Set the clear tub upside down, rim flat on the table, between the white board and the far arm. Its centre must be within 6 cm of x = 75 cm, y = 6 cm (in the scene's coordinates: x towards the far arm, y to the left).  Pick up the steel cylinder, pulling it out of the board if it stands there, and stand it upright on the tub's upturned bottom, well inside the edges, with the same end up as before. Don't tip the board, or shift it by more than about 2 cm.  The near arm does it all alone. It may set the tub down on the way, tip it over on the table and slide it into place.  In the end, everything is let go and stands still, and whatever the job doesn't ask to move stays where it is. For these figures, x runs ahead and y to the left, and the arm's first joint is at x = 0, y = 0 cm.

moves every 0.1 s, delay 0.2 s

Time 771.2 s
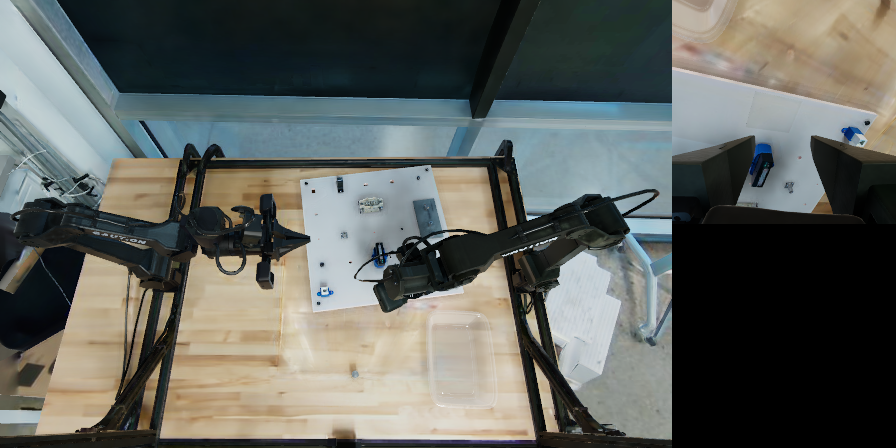C565 R536722316474596509411480459045

R511509486489510486495
R511509486489510486500
R511507486489511487500
R511507486489511487500
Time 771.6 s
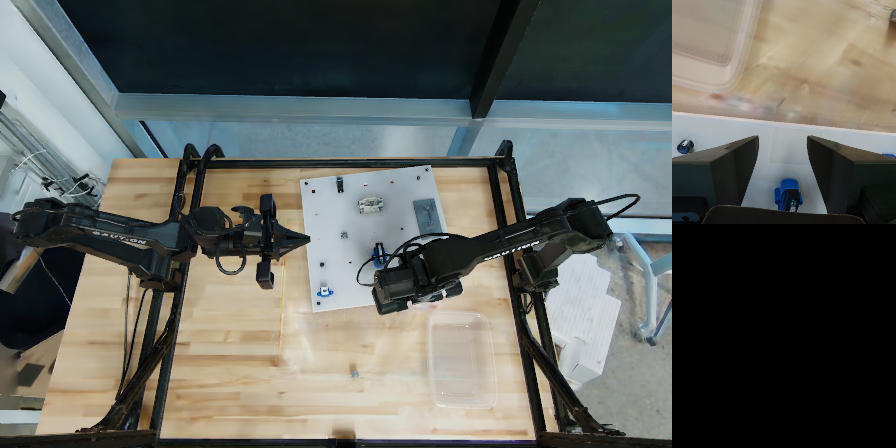C565 R541726311493600497403492475039

R510507486489510487500
R510507487489510487500
R510506487489511487500
R509506489490510487500
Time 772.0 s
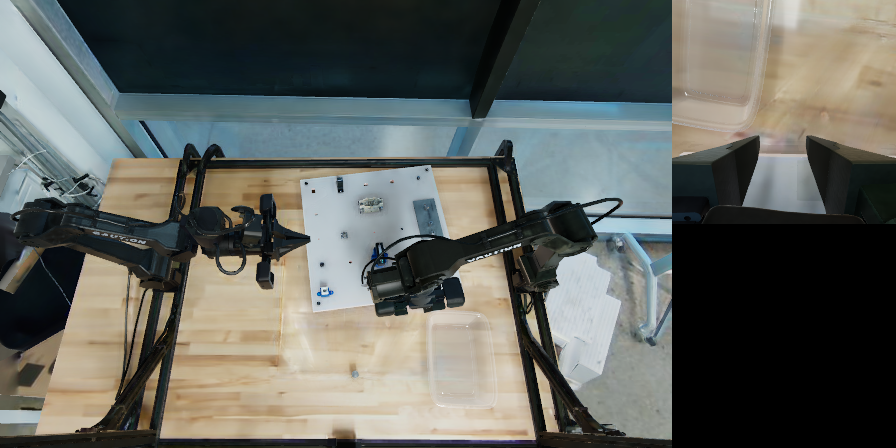C565 R545730305509598482401508490038

R505504493493506492500
R504503495494505493500
R504503495494506492500
R504504495494506492500
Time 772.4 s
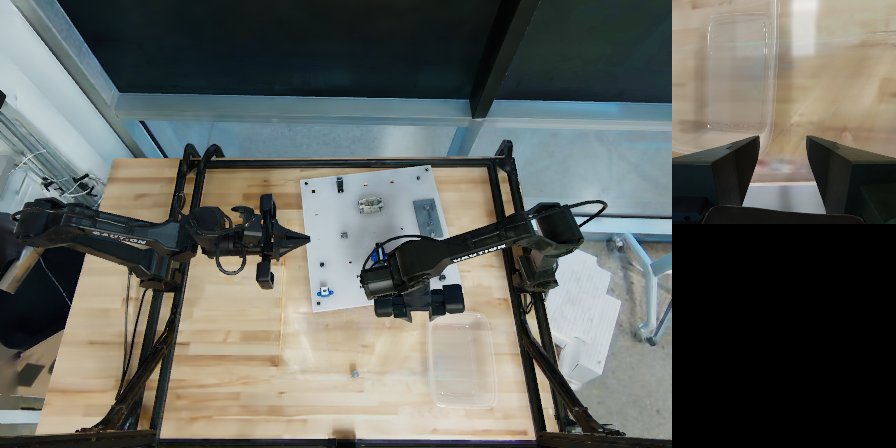C565 R548732301520593469402521500038

R503502497496505494500
R503503498495505494500
R503504497494506492500
R504504497493507491500
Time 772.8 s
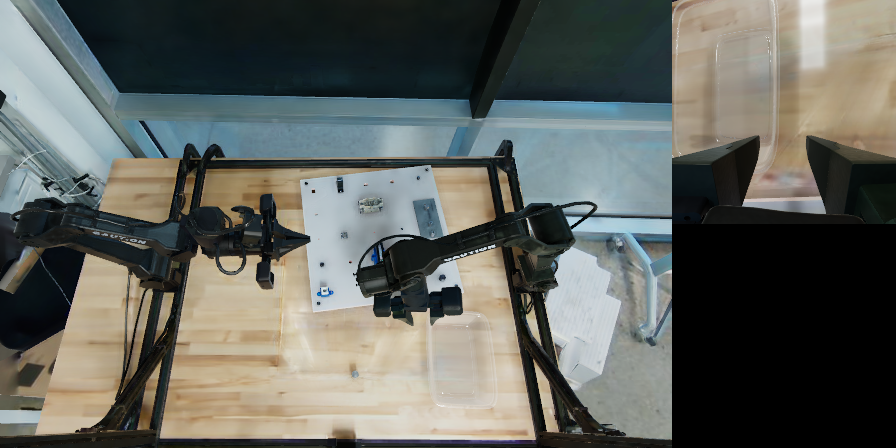C565 R549733299526588461405530505038

R503502498496504494500
R501501499498502498500
hold
hold
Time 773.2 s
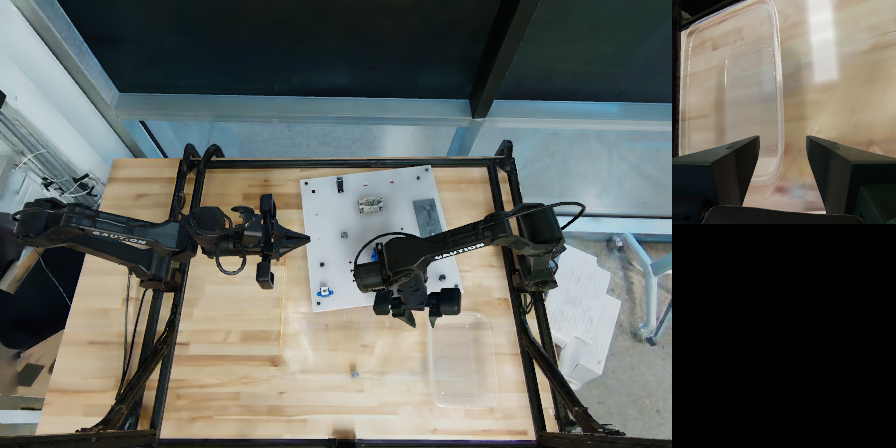C565 R550735298531583452408539509038

hold
hold
R505512496
R510524492
R513531491
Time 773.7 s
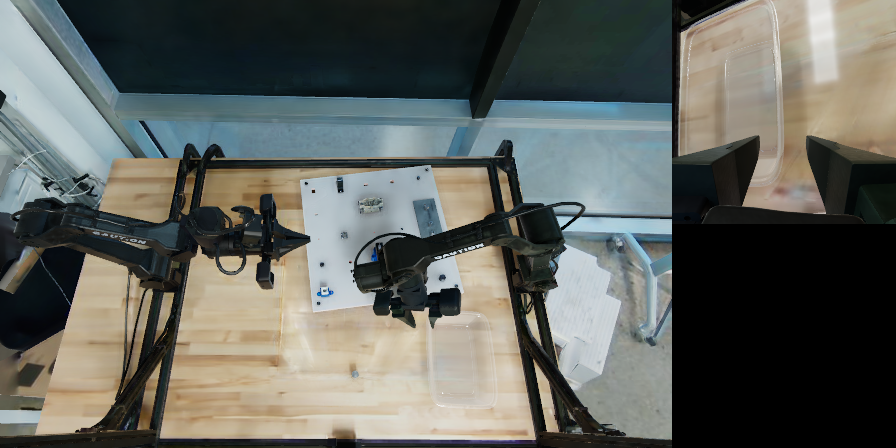C565 R551736298531582452409540509038

R512530492
R507518495500500500462
R502506498500500500462
R499500500500500500476
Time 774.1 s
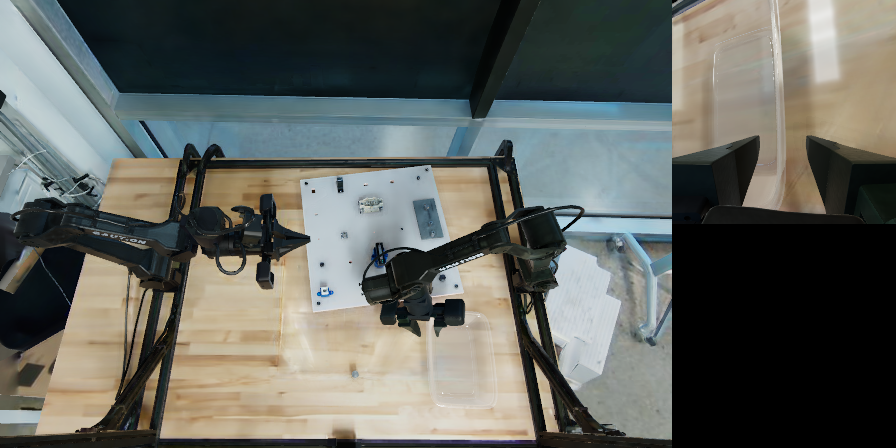C565 R555746295530582452408539509032

R499500500500500500495
hold
hold
hold
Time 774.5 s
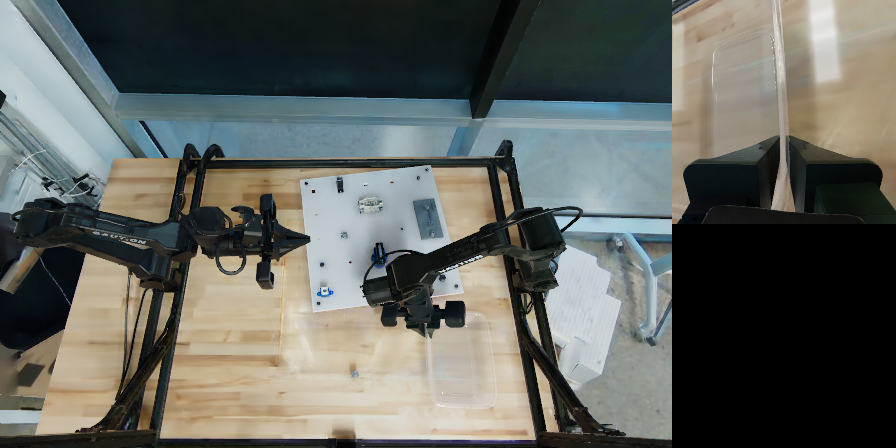C565 R556747295531582452409540509004

R498490501503497504497
R496482502505494507497
R490472504508492511497
R485468506509492513497
R479466507509492515497
R476468506509493515497
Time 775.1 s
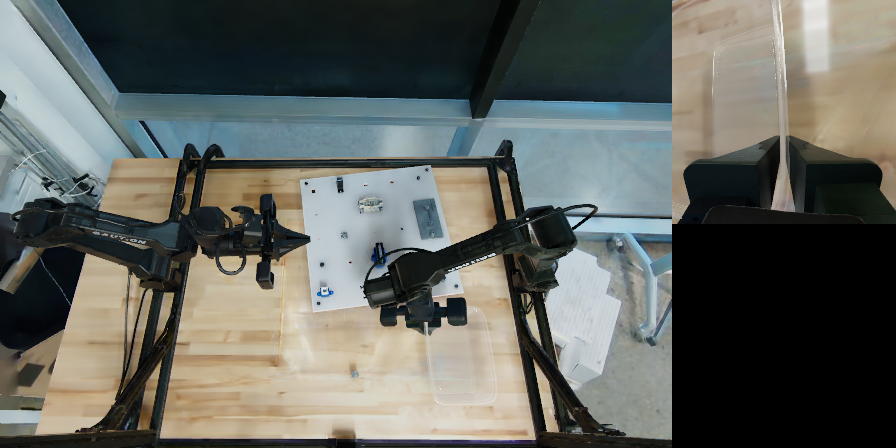C565 R551737296523590463404526504004

R485481503506496509497
R496494502502499502497
hold
hold
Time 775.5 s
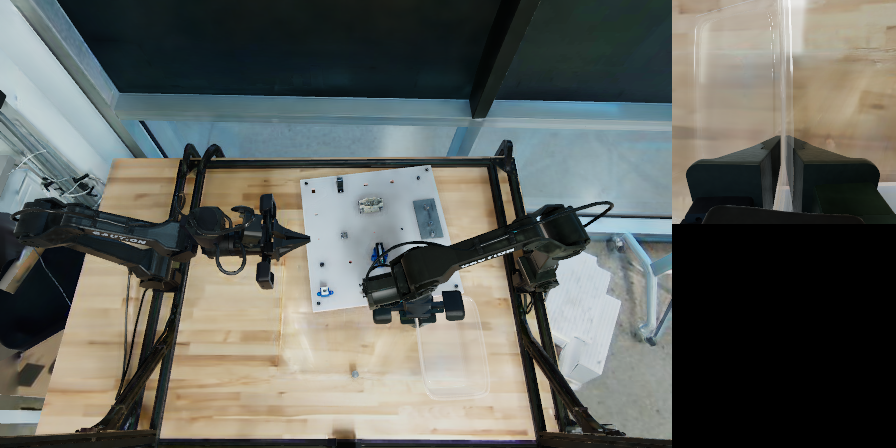C565 R545729298513595472401513499002

hold
hold
hold
hold
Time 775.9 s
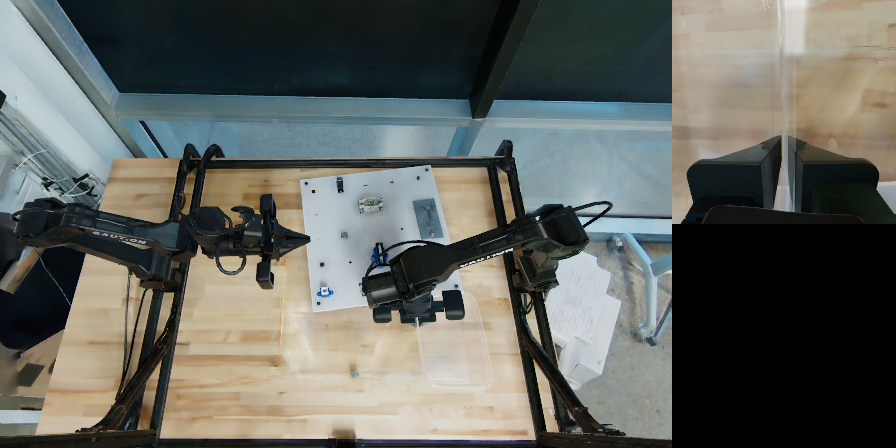C565 R545730298514595472401514499002

R508512496503500496499
R516524492505501493499
R514520494504502493499
R514520494504502494499
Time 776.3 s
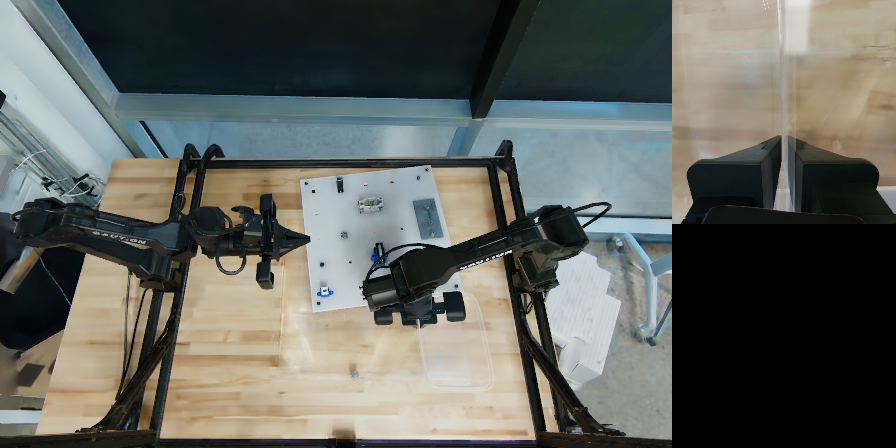C565 R548732297517595474402518499002

R516525492505502492499
R518524492505501492499
R512521494503501494499
R510522496503501495499
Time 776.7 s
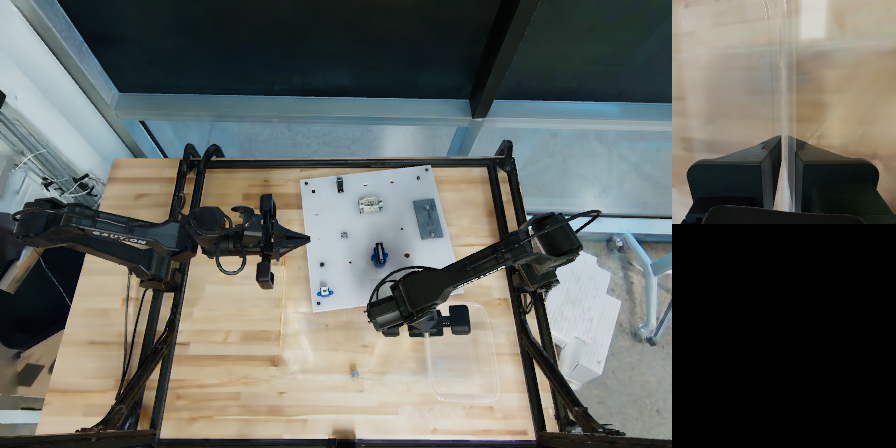C565 R554741294526594479404527503002

R507515498502501497499
R504512499
R502514499501501499499
R501512499
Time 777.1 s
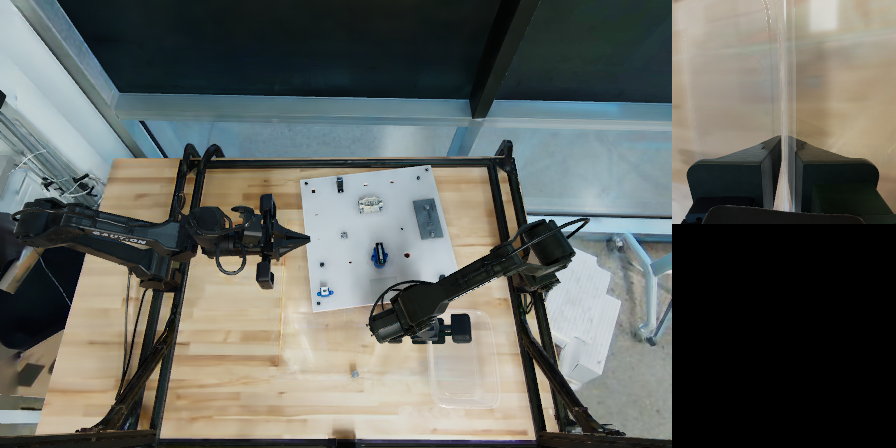C565 R557748292531593482405532505002

R501505500501500500523
R501501501500500500523
R501500501500500500518
hold
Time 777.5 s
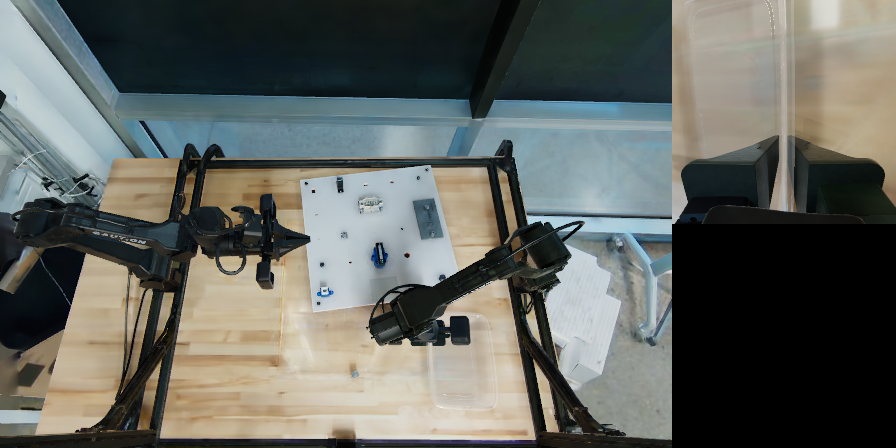C565 R558752292531593482406533505013

hold
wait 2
R500498502496502499500
R498495502492504498500
R496493504488506498509
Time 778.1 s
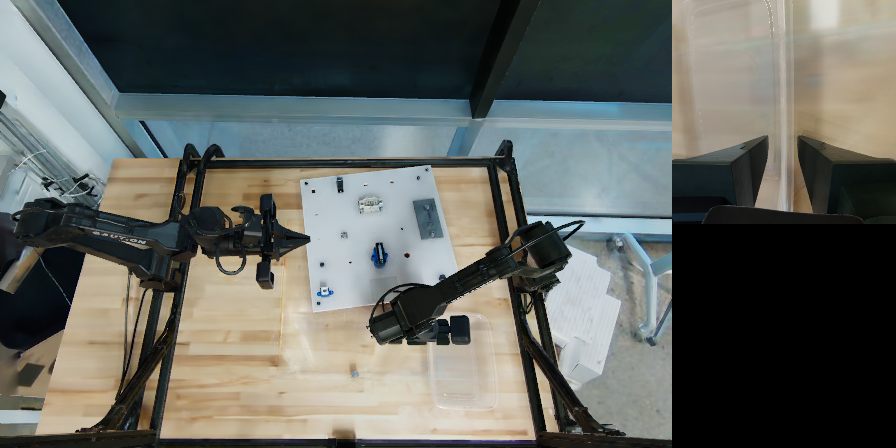C565 R558751292531593481406533506024

R496492505486507498509
R496491505485508497511
R496491504484508497506
R497494502490505498500
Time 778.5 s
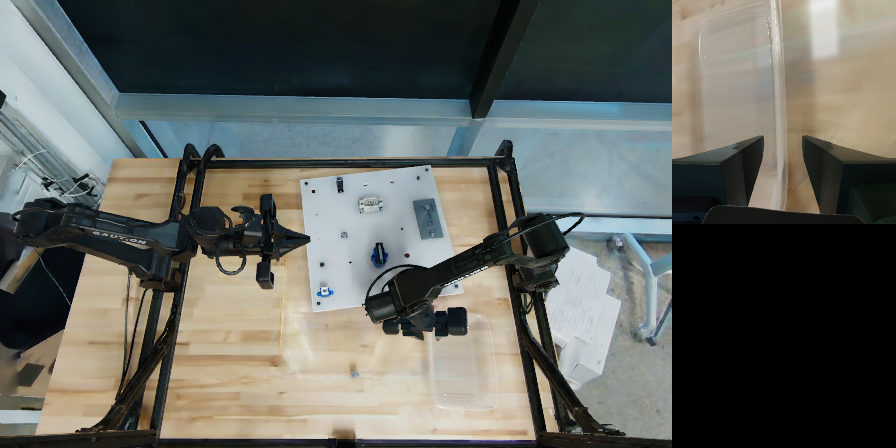C565 R556749294531588464407537509032

R500498501497501499500
R501501500
R499500500
hold
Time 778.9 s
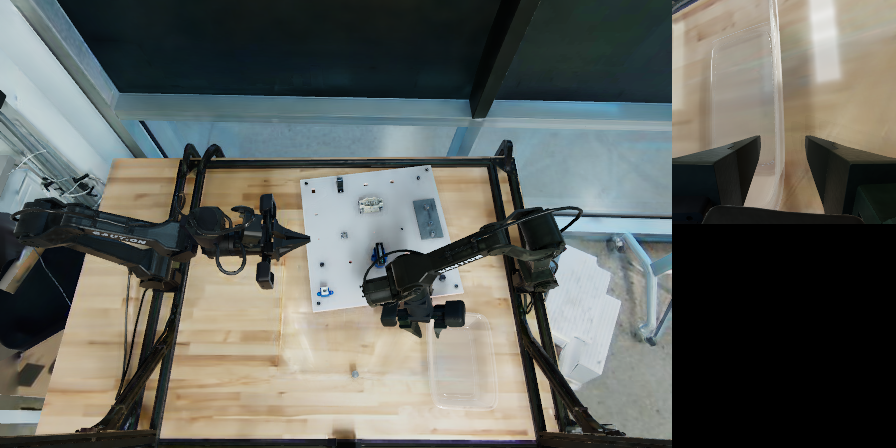C565 R556747295531582453409540509036

hold
hold
hold
R503500497500501500492
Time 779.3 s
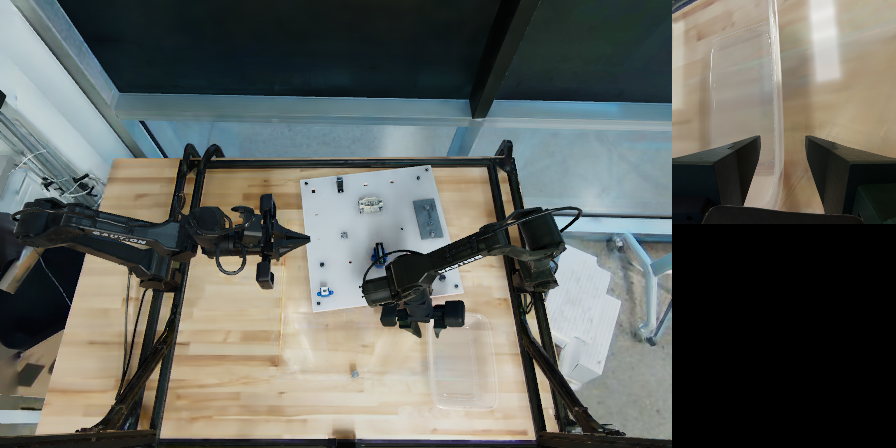C565 R555747295531582453409539509036

R506501495500502500492
R505501496500501500466
R502500498500501500470
R500499500499500501483
hold
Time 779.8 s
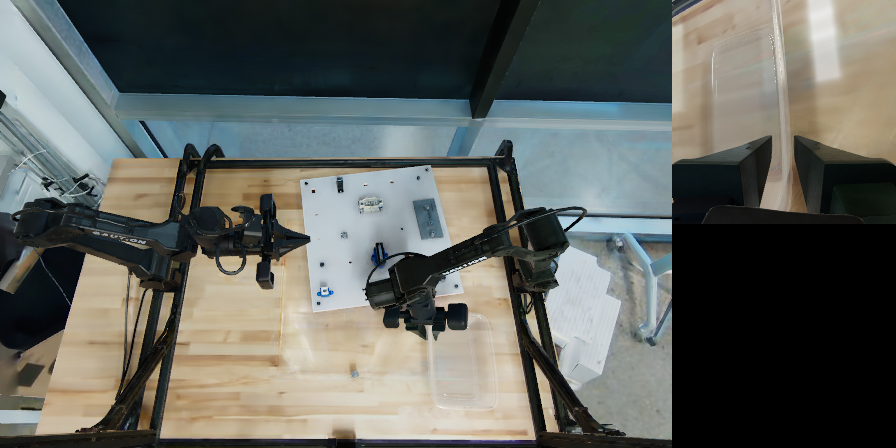C565 R557747293530583452409540511004

hold
hold
R499491499503498504497
R496482500505496508497
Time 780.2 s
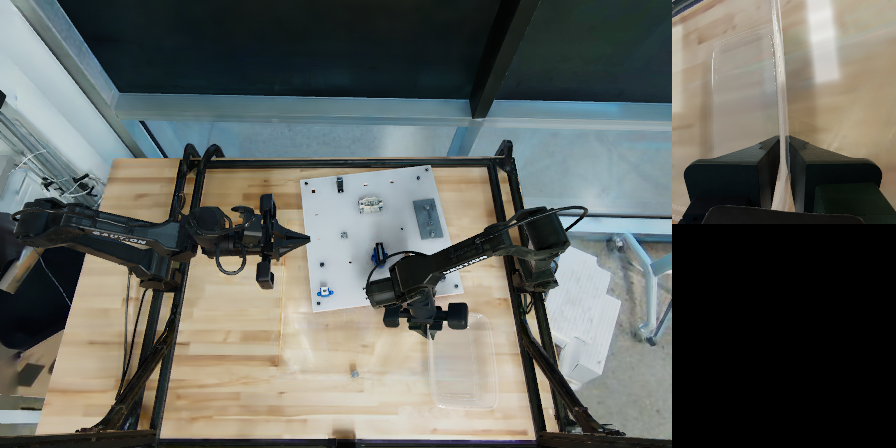C565 R557747294530582452409539511004

R489473500507493512497
R484468501508492513497
R479466501510491514497
R476467501510491515497
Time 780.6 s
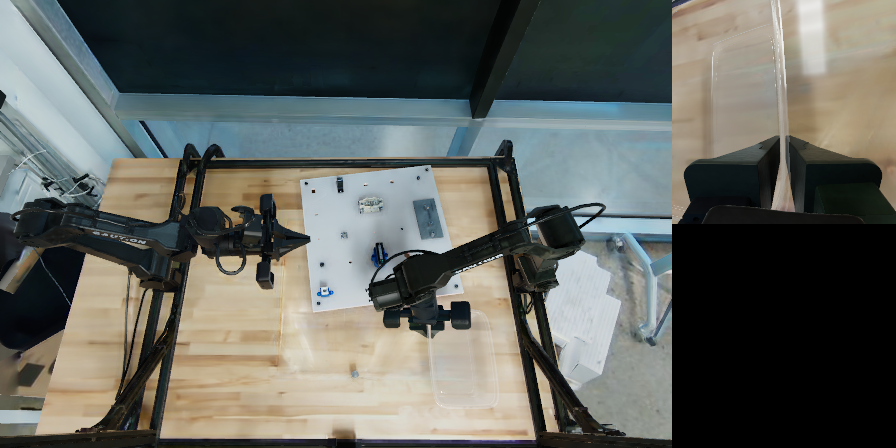C565 R554739294523589460404528507004

R485481501506495509497
R496494500501499503497
hold
hold
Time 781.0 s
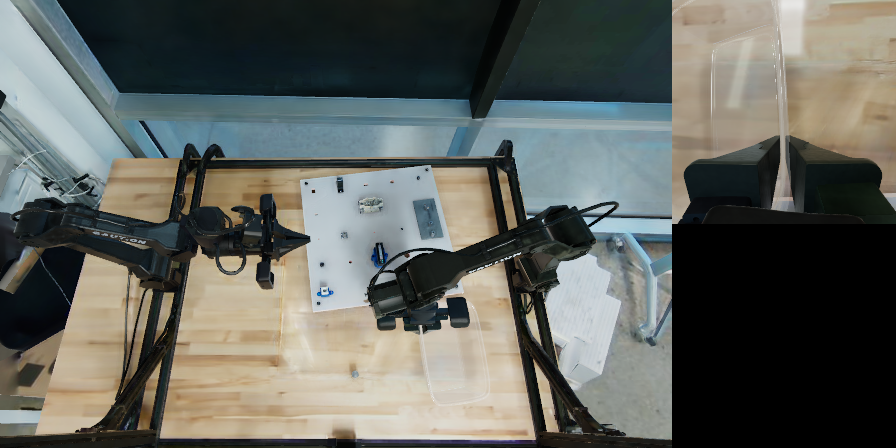C565 R547729294512595471401513499004

hold
hold
R489490501504497505497
R479479501507494510497
R470472501510493514497
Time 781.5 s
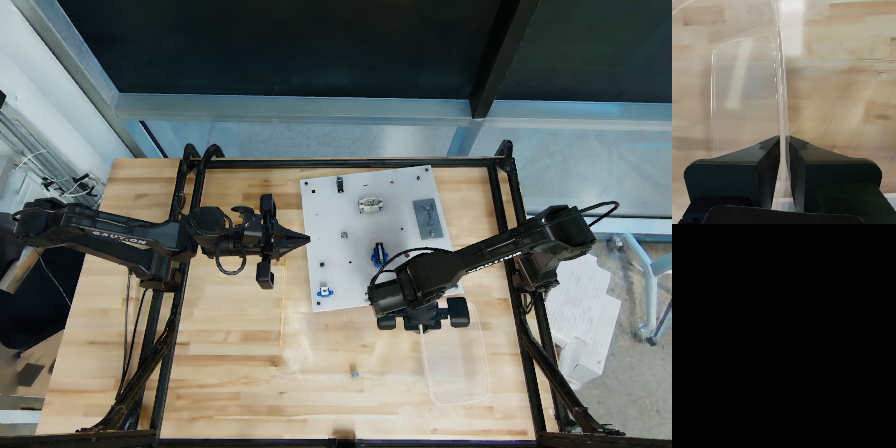C565 R546729294512595471401512499004

R468472502511493514497
R466473503511493514497
R464474503511493515497
R463477503512493515497
